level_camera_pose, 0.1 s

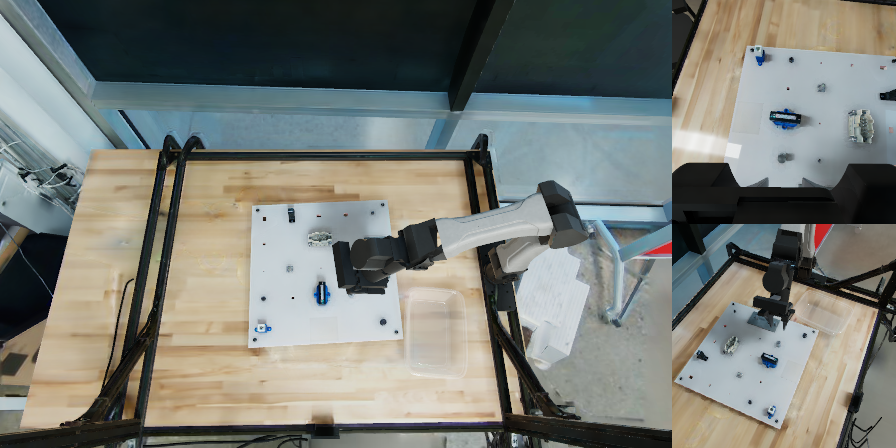R 80 928 242, -53 84 -8, -14 0 99, 42. Camera 1052, 2 92 39, 100 -2 0
R520732311447584492486500599042

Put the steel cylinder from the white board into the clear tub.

R522740310454588493485500599042
